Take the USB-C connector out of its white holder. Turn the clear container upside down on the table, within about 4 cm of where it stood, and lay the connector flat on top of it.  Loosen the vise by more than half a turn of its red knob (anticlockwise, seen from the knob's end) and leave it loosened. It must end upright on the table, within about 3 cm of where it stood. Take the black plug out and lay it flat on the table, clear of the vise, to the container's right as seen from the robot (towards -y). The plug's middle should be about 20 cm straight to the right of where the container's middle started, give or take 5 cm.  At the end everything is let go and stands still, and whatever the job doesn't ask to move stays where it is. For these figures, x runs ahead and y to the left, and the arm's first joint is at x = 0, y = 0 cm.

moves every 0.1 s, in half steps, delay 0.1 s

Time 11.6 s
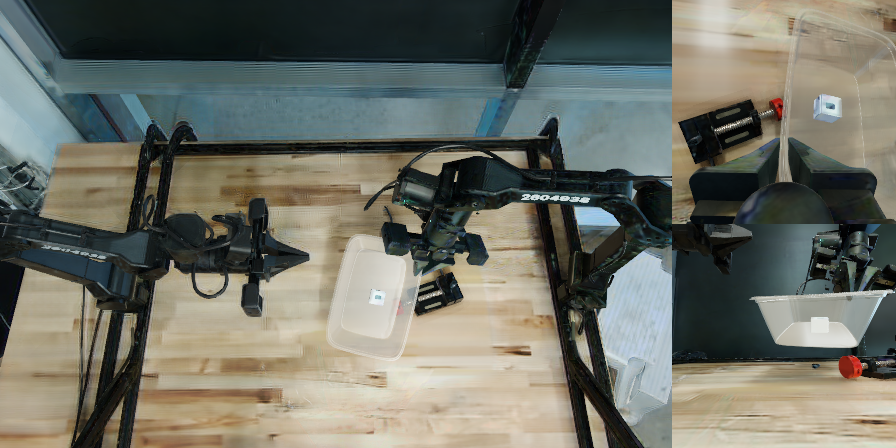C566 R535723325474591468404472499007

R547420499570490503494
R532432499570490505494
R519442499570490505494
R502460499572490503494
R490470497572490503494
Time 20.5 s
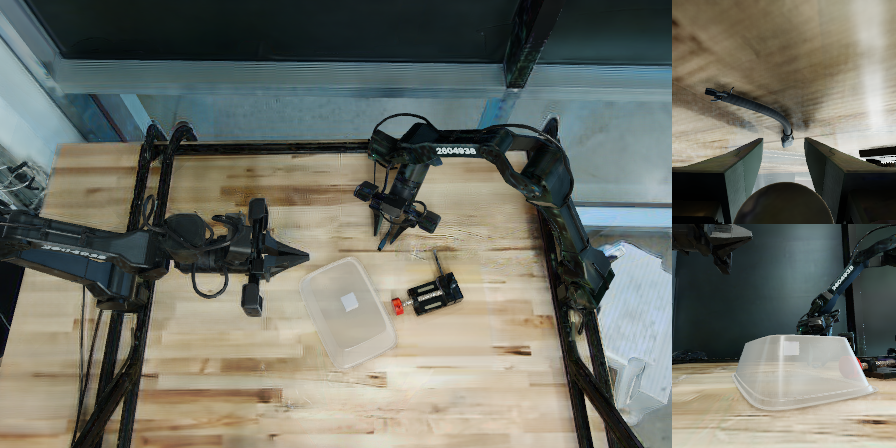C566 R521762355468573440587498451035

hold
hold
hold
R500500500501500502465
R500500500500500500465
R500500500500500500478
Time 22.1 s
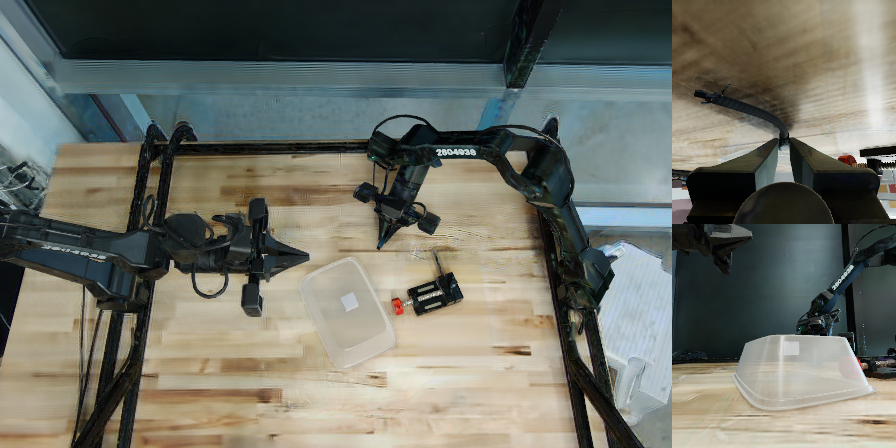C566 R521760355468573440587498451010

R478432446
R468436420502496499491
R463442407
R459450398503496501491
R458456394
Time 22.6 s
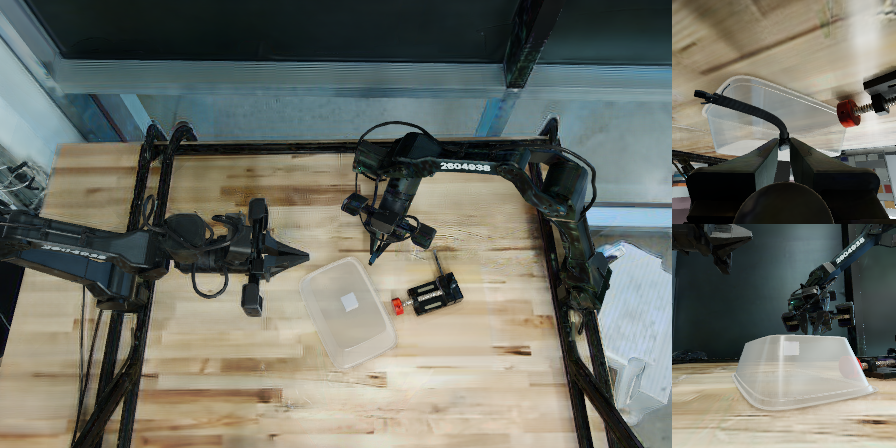C566 R513743335470575441588498453010

R458466394498496501491
R456470390
R459486398496496501491
R461500410
R474520442496498501491
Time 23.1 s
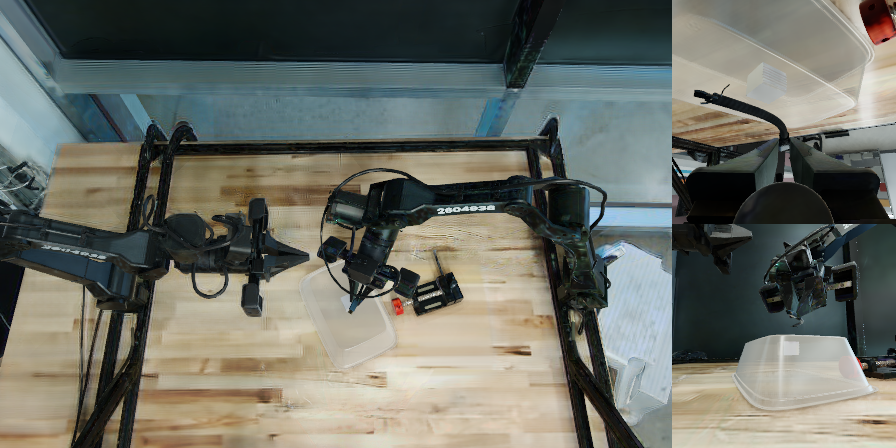C566 R503739310472574439590498456010

R484536470
R495538491
R499534496
R498518501500500500521
R498508501500500500521
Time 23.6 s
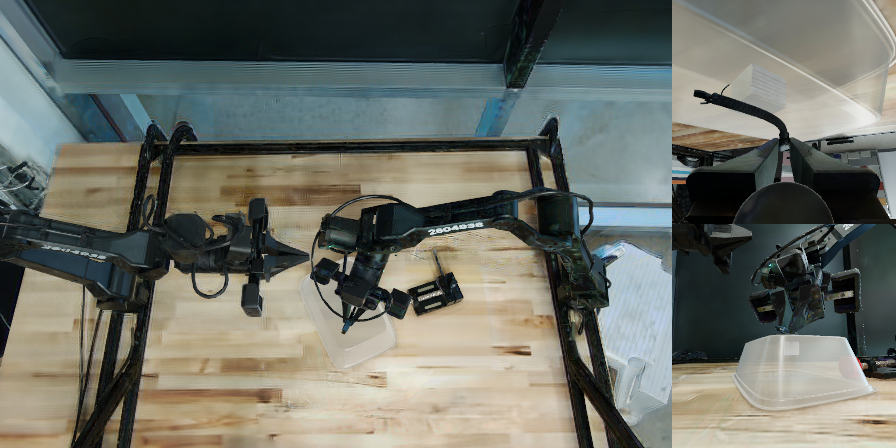C566 R501746306472574438590497456012

R500500500500500500517
hold
hold
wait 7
R501480504
R503460507
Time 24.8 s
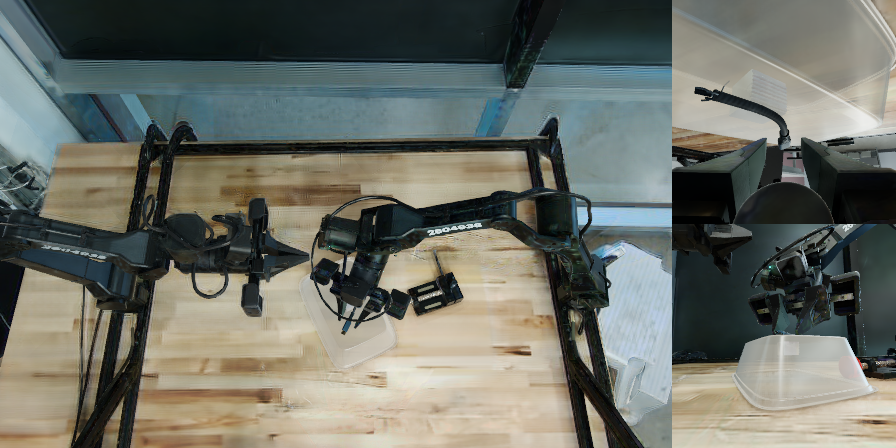C566 R501745306472574438590497456030

R517458511502512495500
R531464514505526485500
R558486518510544475509
R578500524514554469509
R590518530514560465512
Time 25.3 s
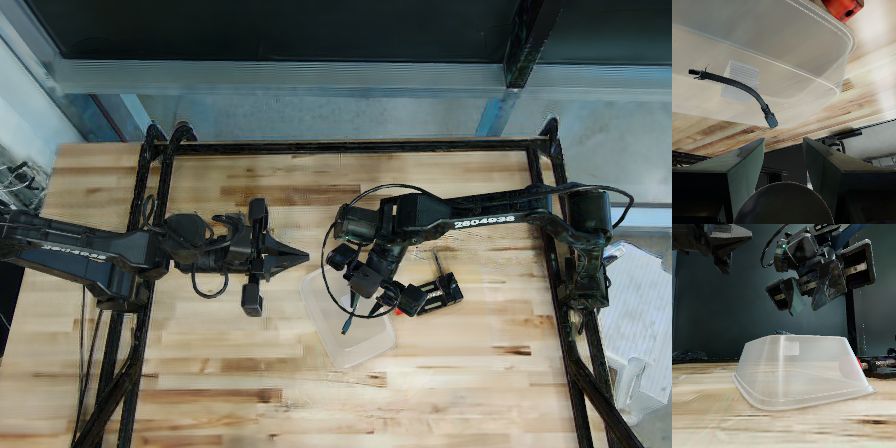C566 R511738310469582452574489434037

R593522535512560465507
R579528532512554470505
R563532530511548472500
R534530528509536477500
R516530526506528483500
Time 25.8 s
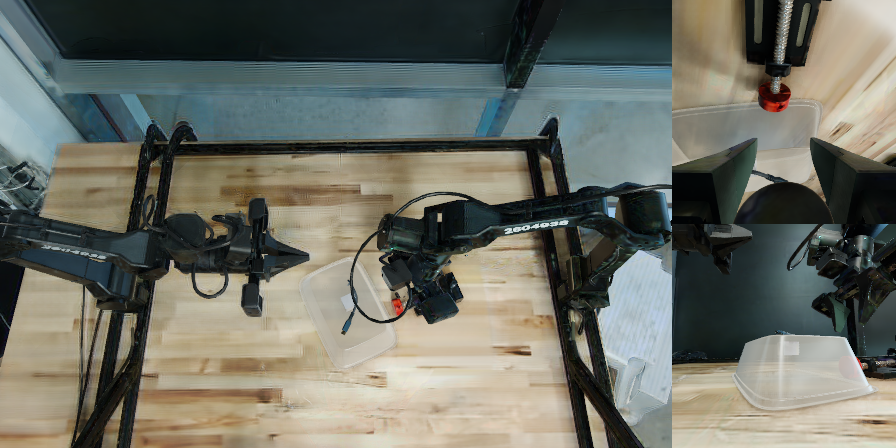C566 R528744318476594475535485408045

R505516513503514492500
R501506504
hold
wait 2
R500506496512500504500
R500510494524502508500
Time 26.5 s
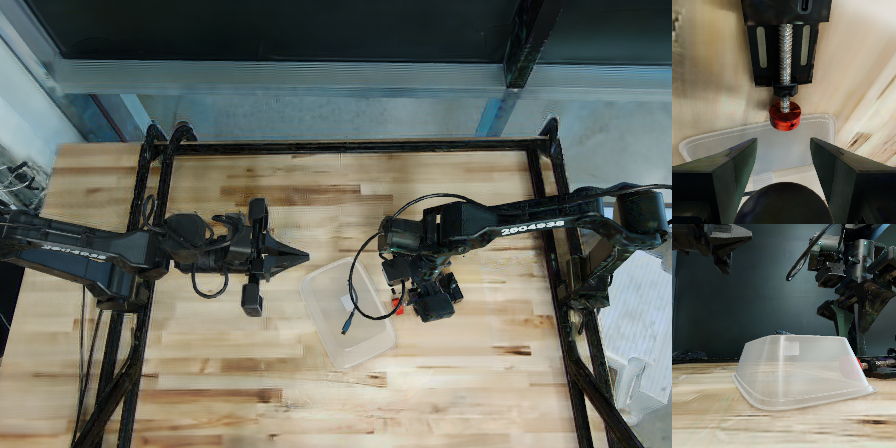C566 R529746319478595480530488405045

R498518488542502514500
R497520486551502517500
R496522484559502520500
R496522484562502521500
R495522487555502520500
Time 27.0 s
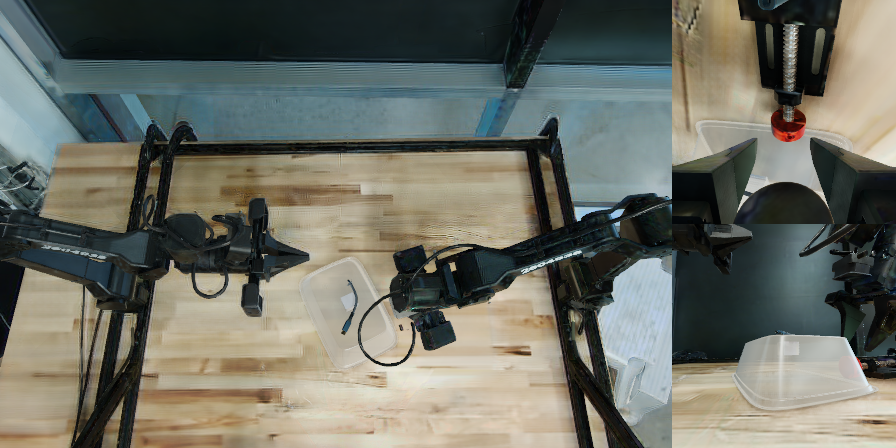C566 R529751316465592518529529409045

R495524491547502516500
R489526504530502510500
R485530510515500505500
R486518509503500501477
R497508503502500499477
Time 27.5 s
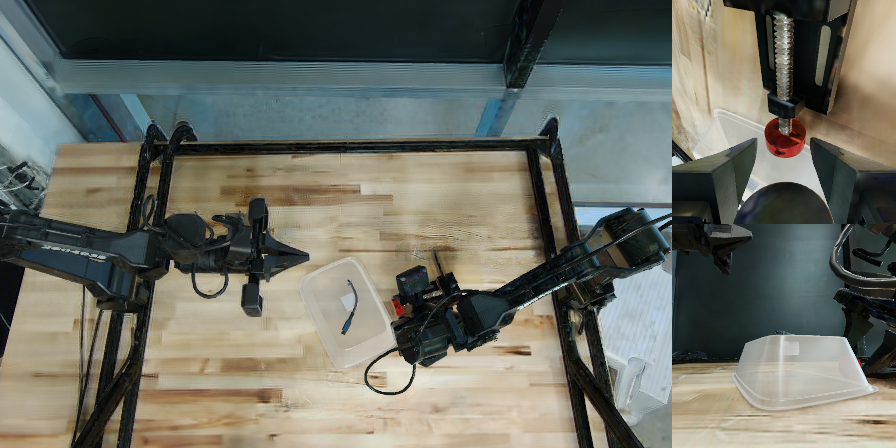C566 R526758316456579543525557422037

R500500500500500500485
R500500500500500500489
R500500500500500500489
R499500498500500500489
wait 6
R501500502466498489490
R499500503434498478490
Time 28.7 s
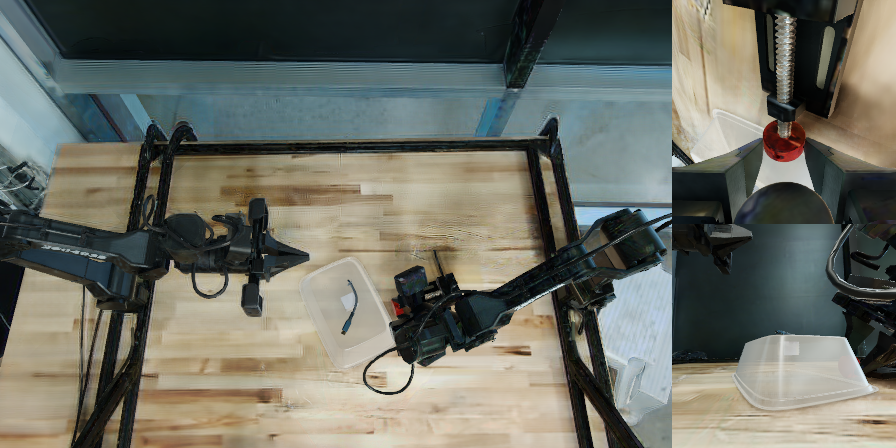C566 R526758316458582539526552418034

R498500501417498474490
R500500500419496473490
R502500499417496472490
R502500499417496472490
R503502501418498471490
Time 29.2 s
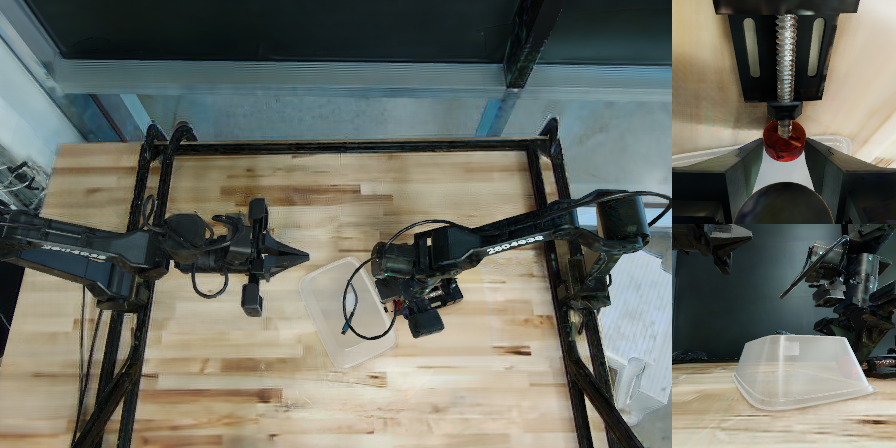C566 R526758317481594470528476407034

R502502499419498473490
R502500499451498484514
R501498497483498496511
R502502499533502509508
R498500501566504522500
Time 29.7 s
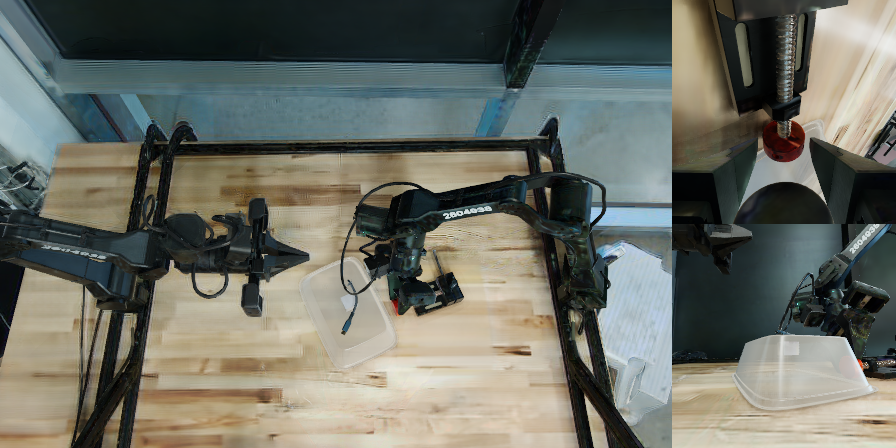C566 R526757317491582444525447419044

R496498501582504529500
R498498501582504529500
R500498500582504529500
R500498500582504529500
R501498502582504529500
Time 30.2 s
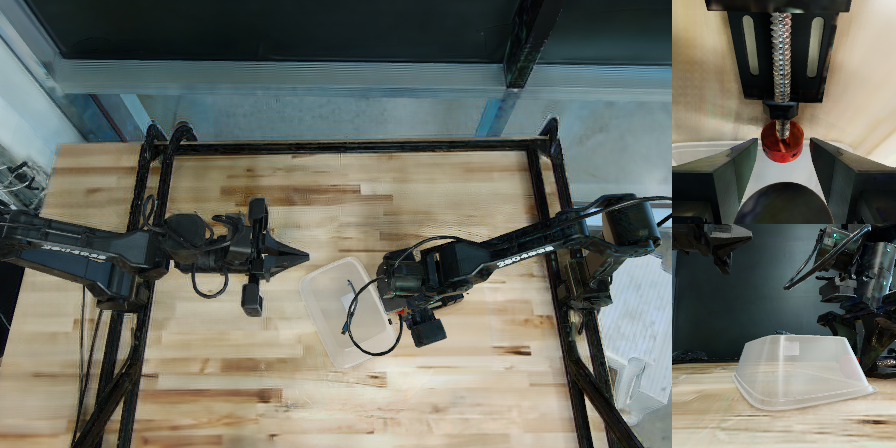C566 R526758316467594511530522407044

R501498502582504529500
R501498502549504516500
R501498504517502504500
R501500502498502501478
R501502502500500500478
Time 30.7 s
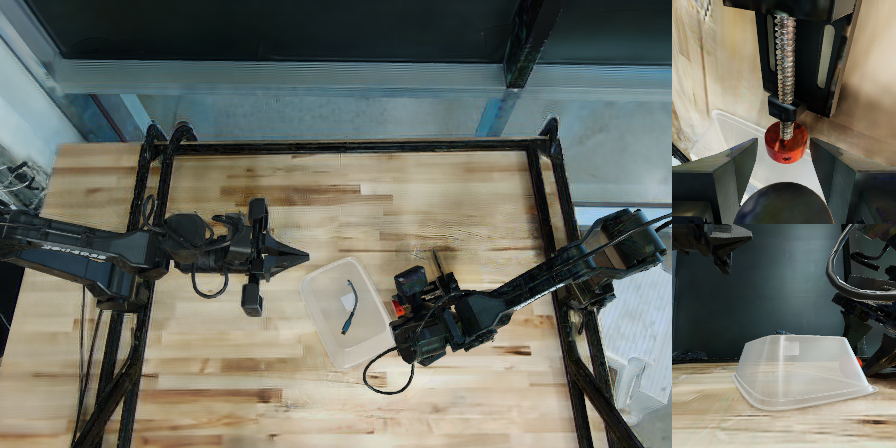C566 R526758316456579543525557422041

R500502500468498489486
R499500503434498478489
R498498501417496474489
R500500500417496474489
R499500498417496474490
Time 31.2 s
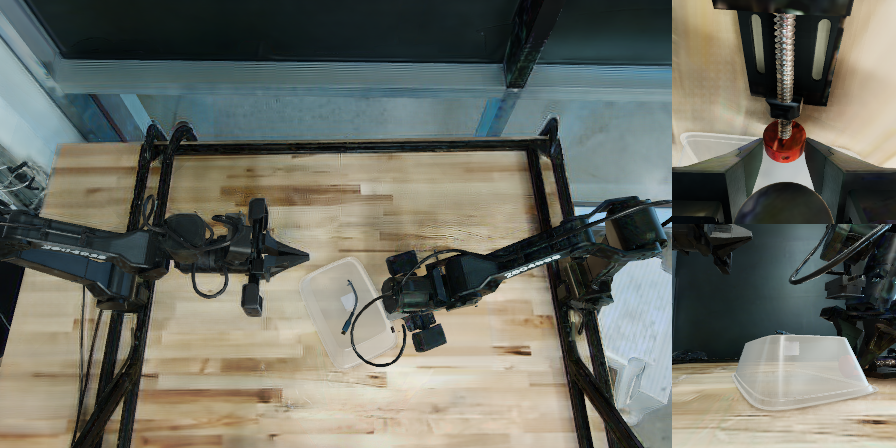C566 R526758317472596498530507405034

R502502499418496471490
R502500499418496471490
R502502499418498471490
R502500499451500484514
R500498500483500496511
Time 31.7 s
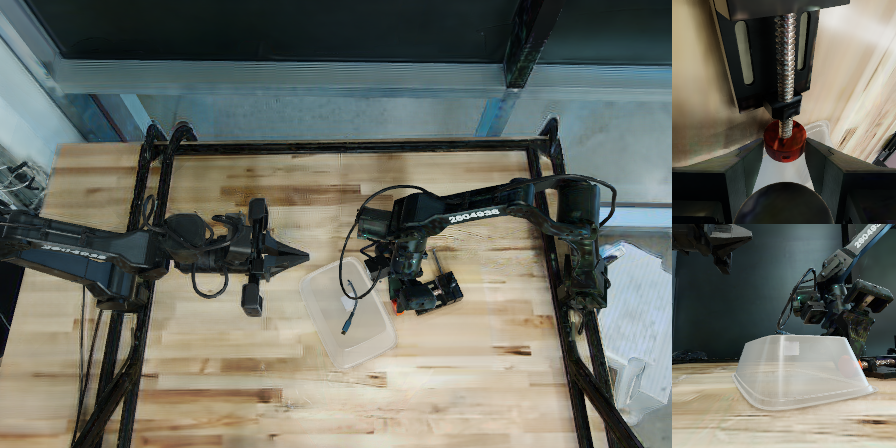C566 R526758317491581441524445420035

R499500498532500511508
R498498501564502523500
R498500501582504529500
R498498501582504529500
R500500500583504528500
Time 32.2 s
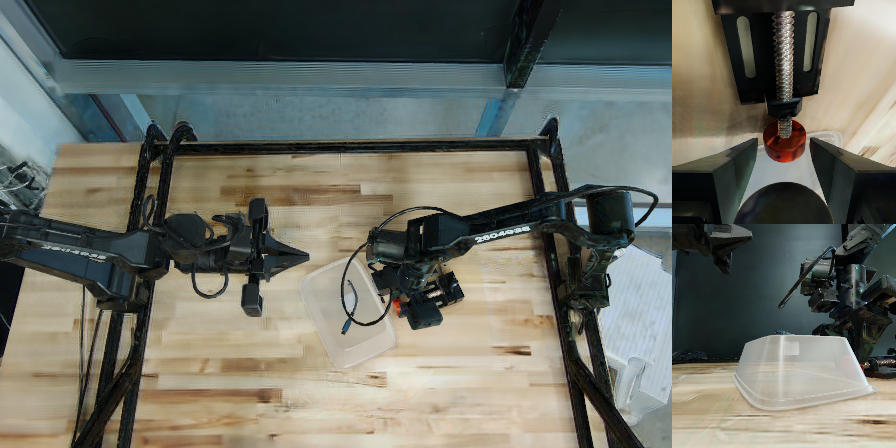C566 R526758316479595477530483406044

R500496500582506529500
R503498501582506529500
R501498502582504529500
R503500501549502516500
R502498499517500504500
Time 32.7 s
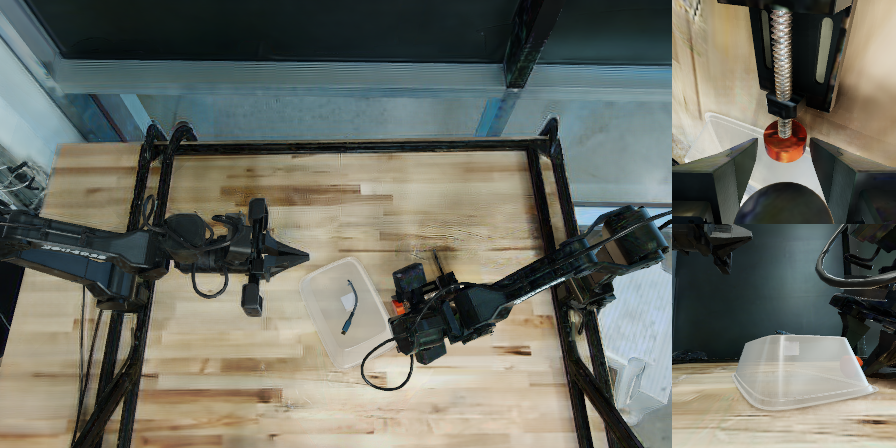C566 R526758316455578544525558422044

R501500502500500500478
R498500501500500500478
R499502503466500489486
R498500501434498478489
R498498501417498474489
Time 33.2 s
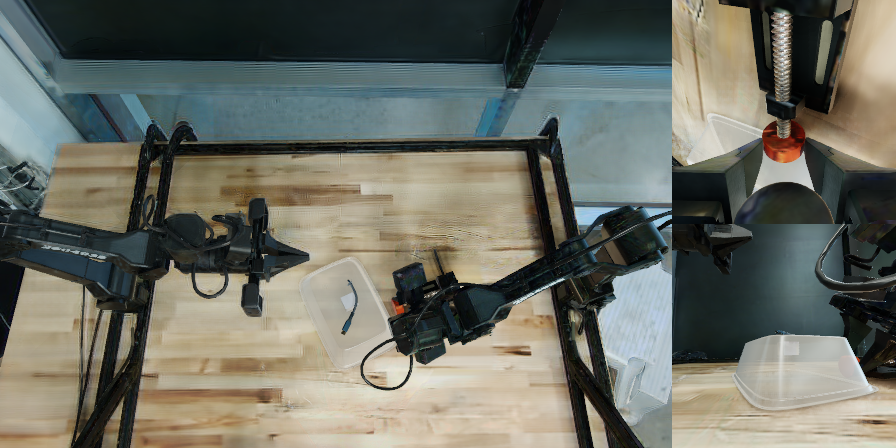C566 R526758317463589525528536411034

R502502499419496473489
R504502499417496474490
R502502499417496472490
R502502499418496471490
R504502499418496471490
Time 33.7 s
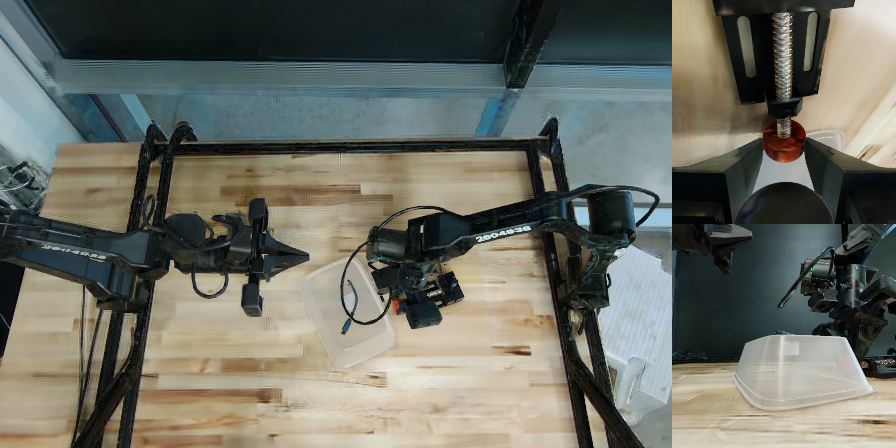C566 R526758317486589457527462412034

R502500499451498484514
R502500499483500496511
R499500498500500500508
hold
hold
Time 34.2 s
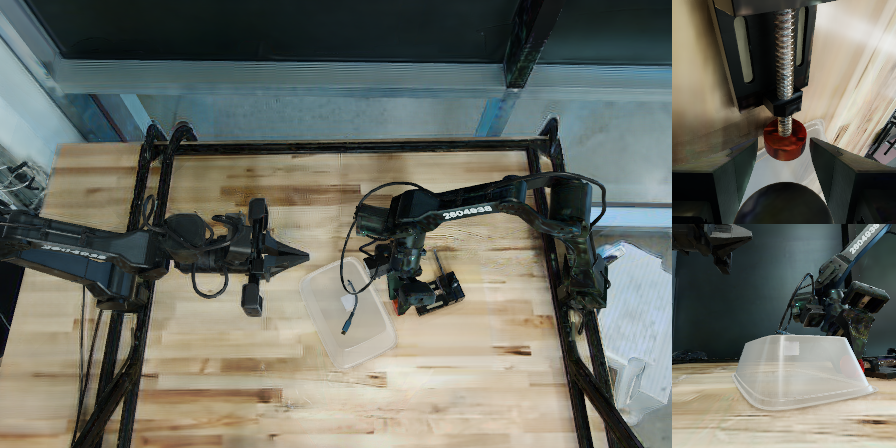C566 R526758317492579439524442422044

hold
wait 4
R506484515502500499500
R508464531504500499500
R532450535524496489500
R559448527543492477500
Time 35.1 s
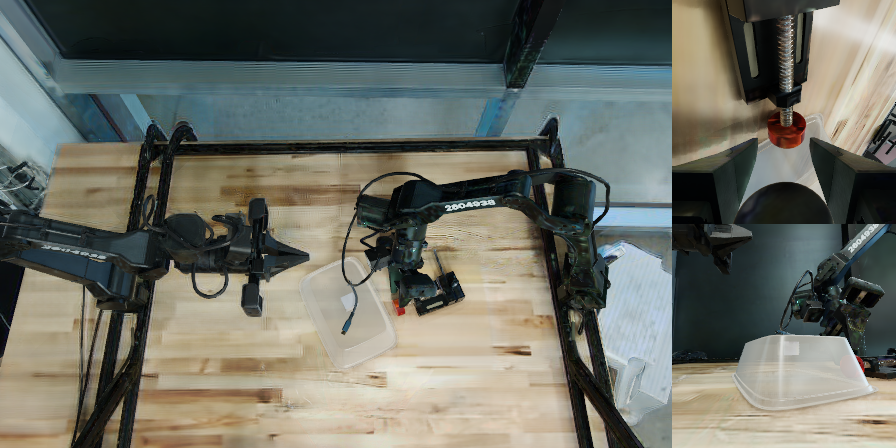C566 R527753321493580441523444421044

R594448522561488468494
R614448519567488464494
R604460516566490466494
R590472511559490469500
R555492509546492474500
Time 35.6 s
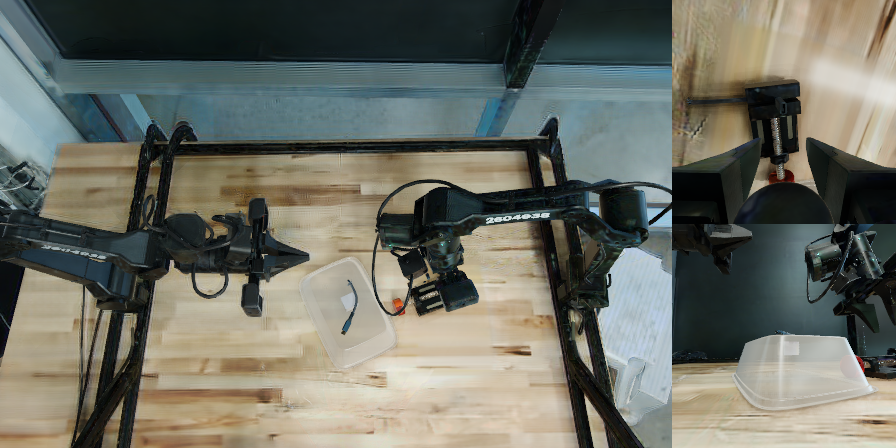C566 R551741325524597494524488404037

R526506507535494480500
R506508504518498491500
R503504501506498498500
hold
hold
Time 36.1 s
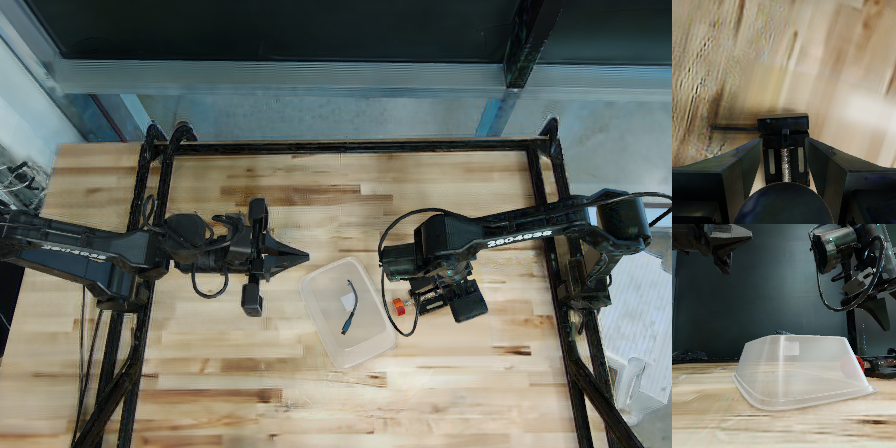C566 R554742326532594510526501404037

hold
hold
R500518500
R499538498
R500546500
R498544501
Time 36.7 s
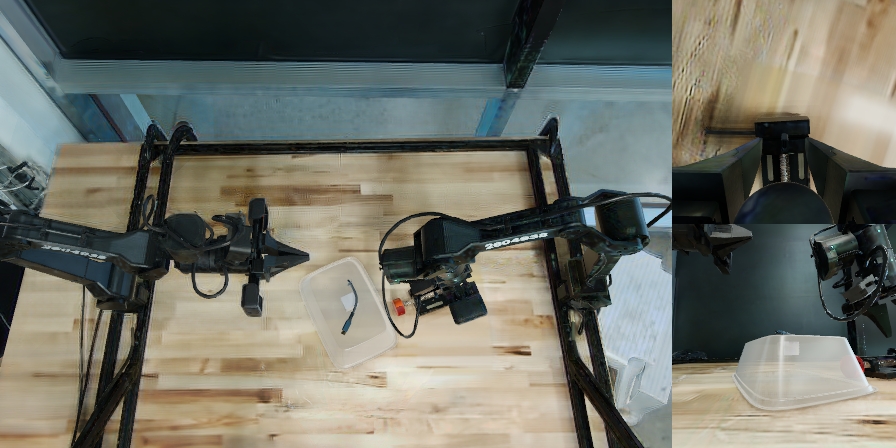C566 R554748326532594510527501404037

R500526500500500500463
R500508500500502500463
R500500500500500500477
R500500500500500500495
R500500500500500500495
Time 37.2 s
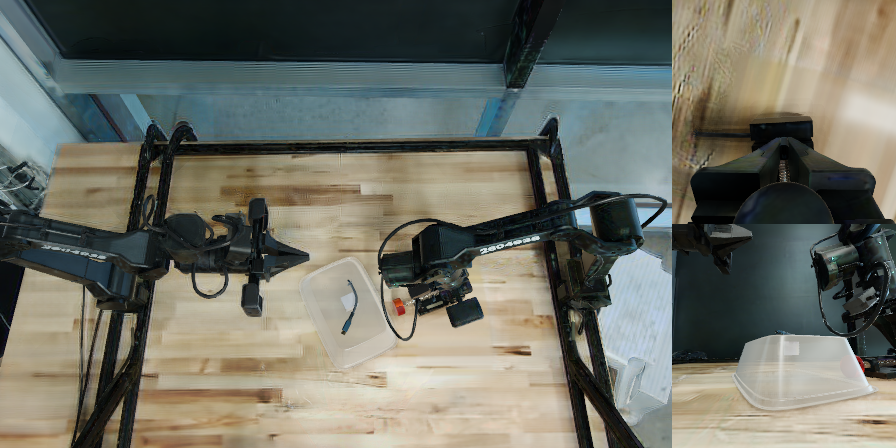C566 R554751326532594510527501404006

R500500500500500500495
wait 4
R500480500
R502458499
R498442501500500504495
R497438503497502510495
R473458519492504531495
R448478533489502549495
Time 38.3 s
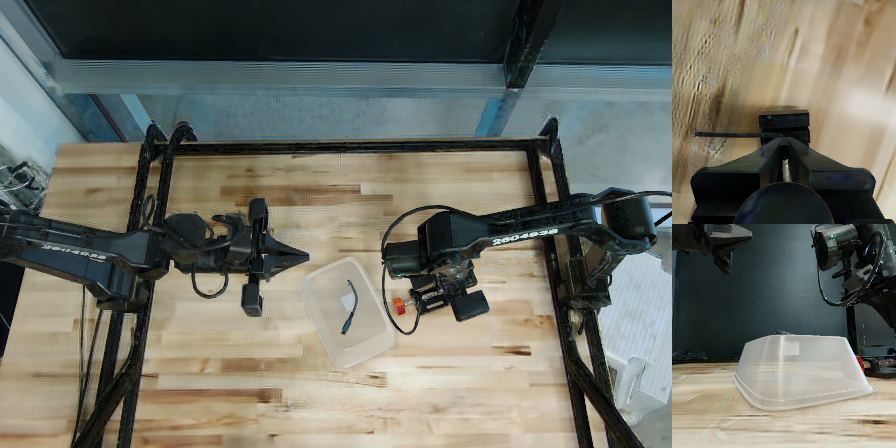C566 R554740327527596508526501403006

R416502555486504565495
R397518567485504572495
R389526574483504575495
R388528572485502574495
R391528574485504574495
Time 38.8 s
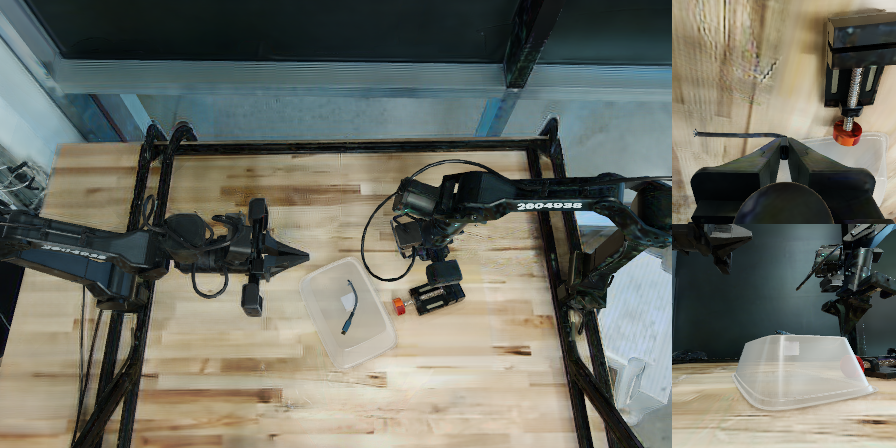C566 R529744343464593493521501402006

R389528574483504575495
R405530566484504570495
R419532557486502565495
R449540534489502549495
R470542518490500536495
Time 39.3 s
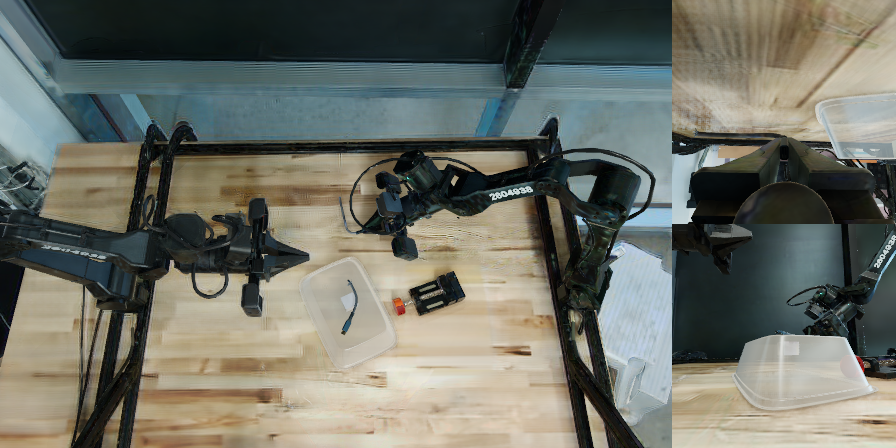C566 R507753358419557486517499401006

R488540507494500517495
R495536504498500505495
R499520503501500502525
R500508500501500502525
R502502499500500500519
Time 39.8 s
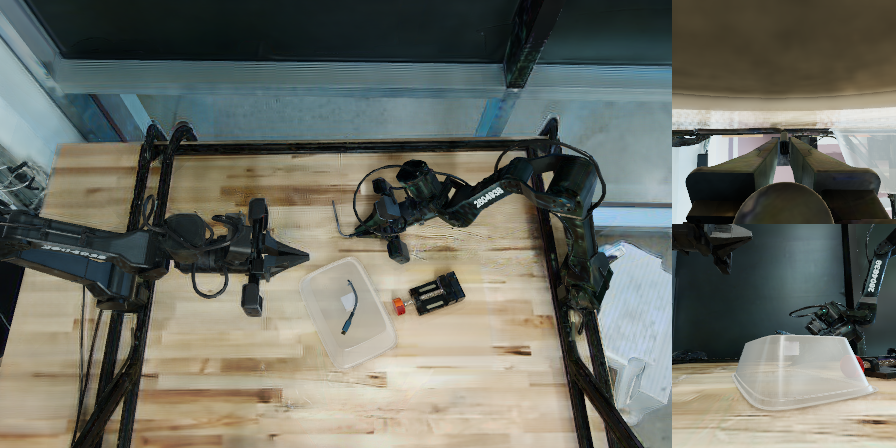C566 R506760358415550484517497401027

hold
hold
hold
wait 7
R508482503
R516466503
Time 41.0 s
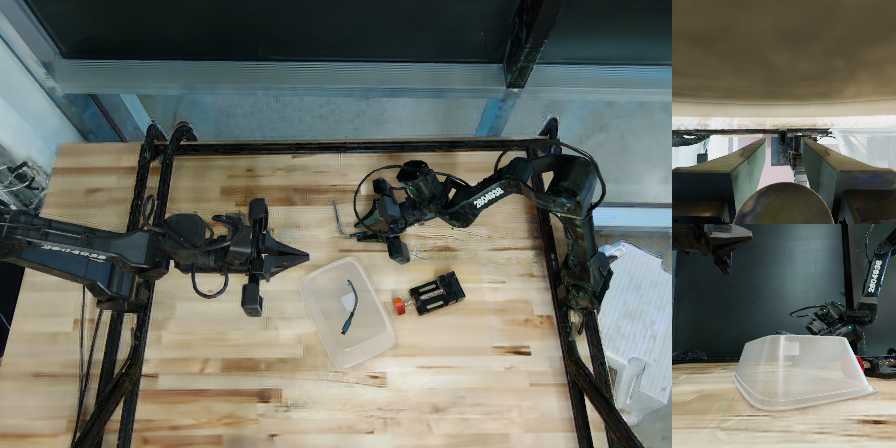C566 R507759358415550484517497401029

R527450503500502496500
R534444504502504493500
R543432507501506487500
R548424509503510484500
R548424509503510484500
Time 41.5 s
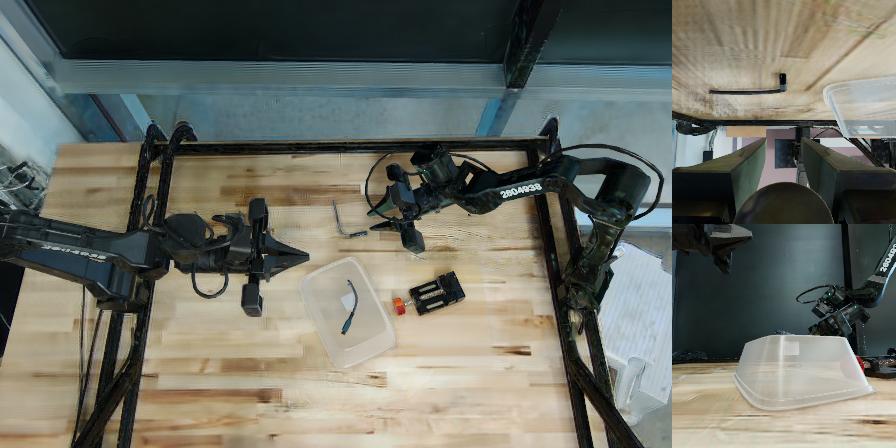C566 R516744360419557488512497401029

R546430508503508484500
R537442507502506489500
R527454505501504491500
R514476503
R503490501
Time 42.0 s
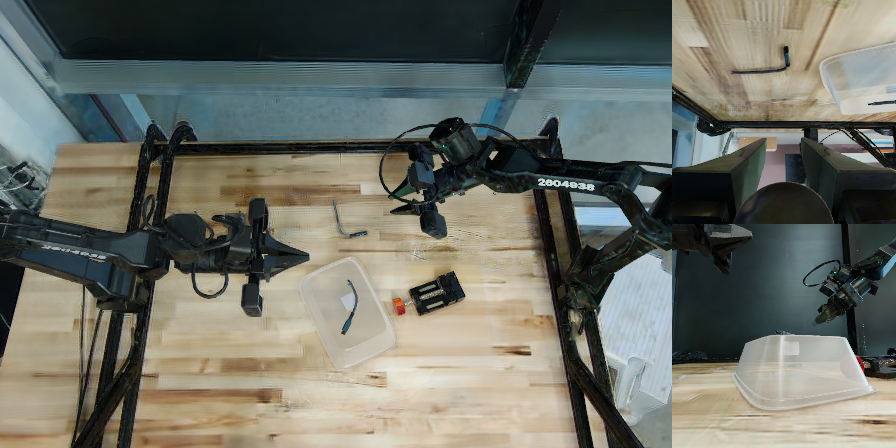C566 R523730361424565492508497400029

hold
hold
hold
hold
hold
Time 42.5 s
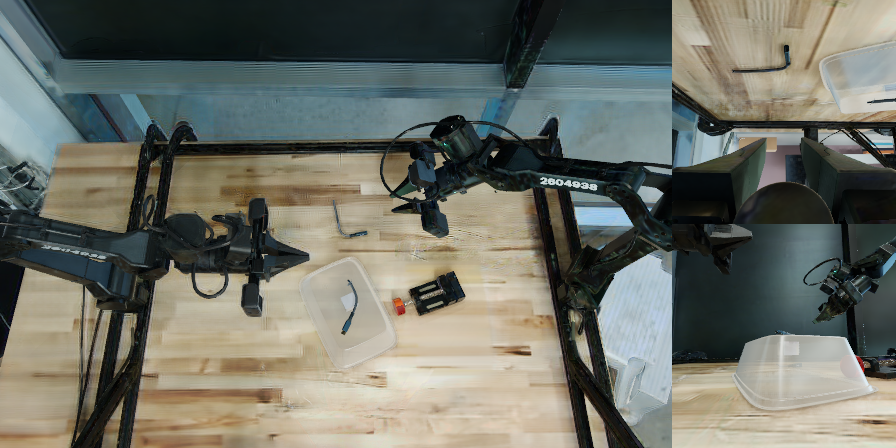C566 R523730361424565492508497400029

hold
hold
hold
hold
hold
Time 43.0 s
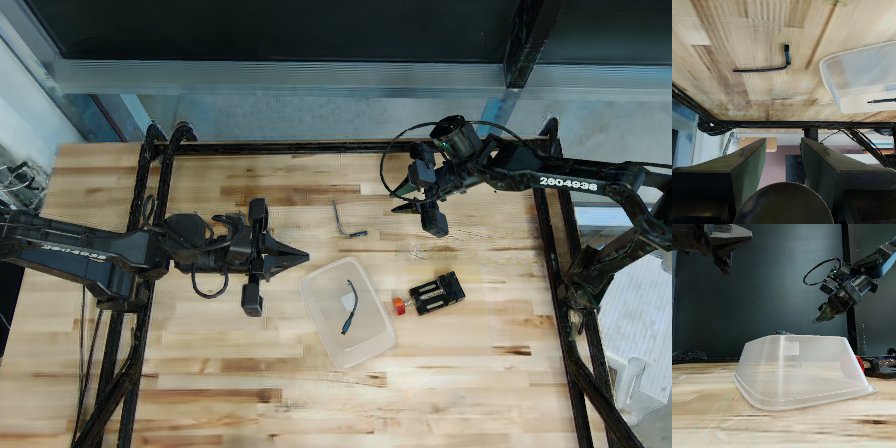C566 R523730361424565492508497400029

hold
hold
hold
hold
hold
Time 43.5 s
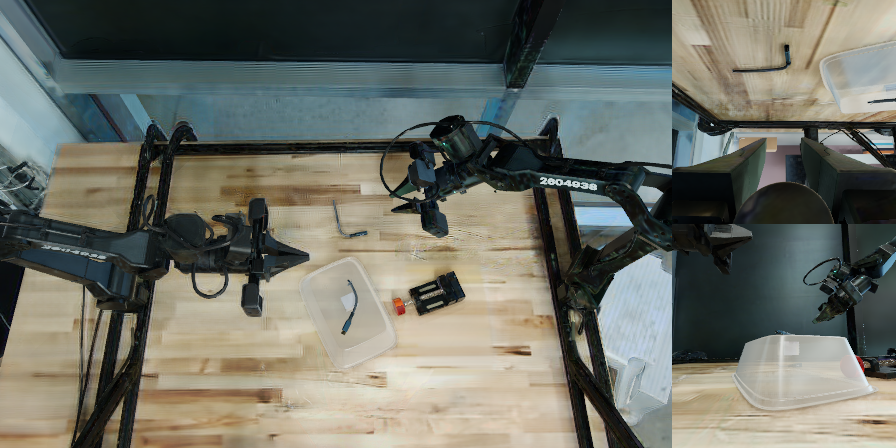C566 R523730362424565492508497400029

done
